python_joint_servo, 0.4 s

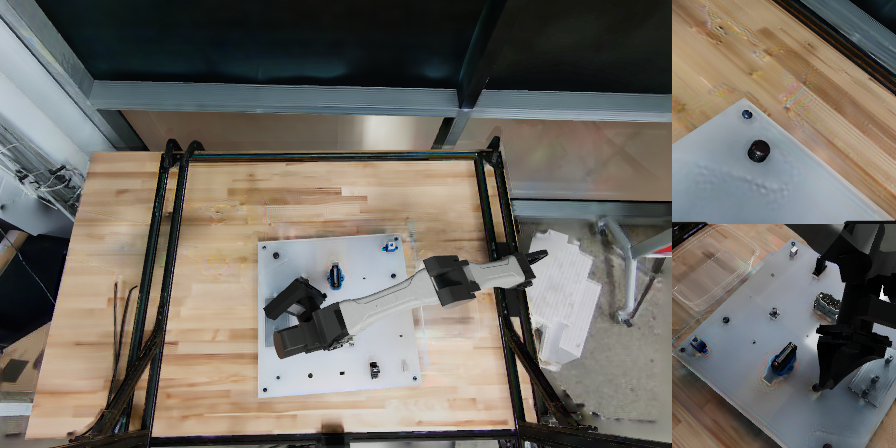R joints 18 145 124 -48 66 42, 537 24 65, 42 -82 -38, -73 -56 39, 13. Camera 471 268 1065, -2 -37 -93, -100 1 2
arm.servo_j([0.313, 2.530, 2.167, -0.835, 1.144, 0.734])
arm.gripper.move(0.013)

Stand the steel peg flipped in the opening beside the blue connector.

arm.servo_j([0.312, 2.535, 2.172, -0.944, 1.196, 1.125])
arm.gripper.move(0.000)
